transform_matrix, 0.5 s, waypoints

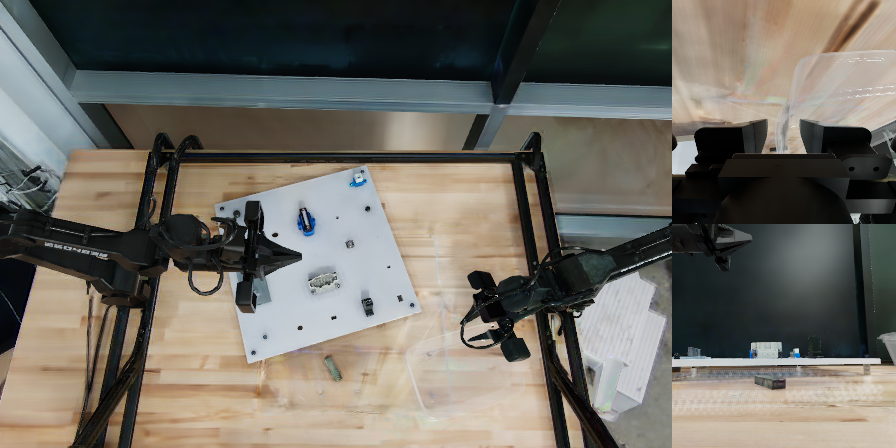R 198 76 52, 62 27 -74, -29 95 10, 33. Camera 467 292 1049, 1 -41 -91, -100 -2 0
matrix: -0.728 -0.294 0.619 0.198 -0.152 0.950 0.272 0.076 -0.668 0.104 -0.737 0.052; gripper: 0.033

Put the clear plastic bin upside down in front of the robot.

matrix: -0.730 -0.292 0.618 0.198 -0.151 0.951 0.271 0.075 -0.667 0.104 -0.738 0.049; gripper: 0.030
